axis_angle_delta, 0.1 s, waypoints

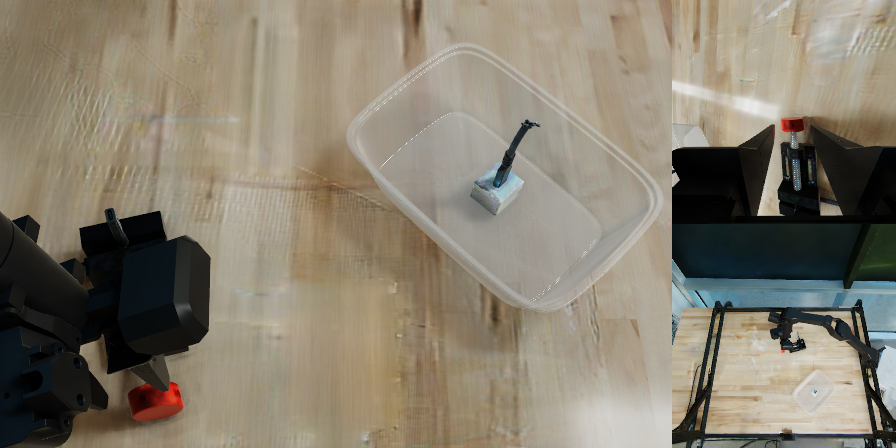R 487 -91 57, 18 38 -91, 17 -92 -35, 42. Camera 637 38 556, -47 1 -88, -1 100 1

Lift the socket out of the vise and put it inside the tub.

position: -4.0 0.0 2.0; rotation: -0.88 0.43 0.18 9.5; gripper: 4.2
